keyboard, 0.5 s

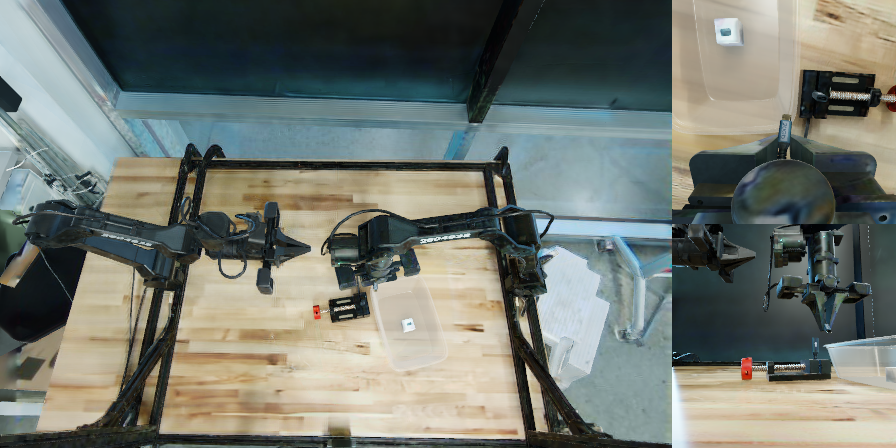R 93 932 279, 2 100 -8, -98 0 -21, 10. Camera 1034, 0 91 42, 100 0 0

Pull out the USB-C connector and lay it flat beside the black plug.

> a47 f62 w28 k18 e2 l4 x10
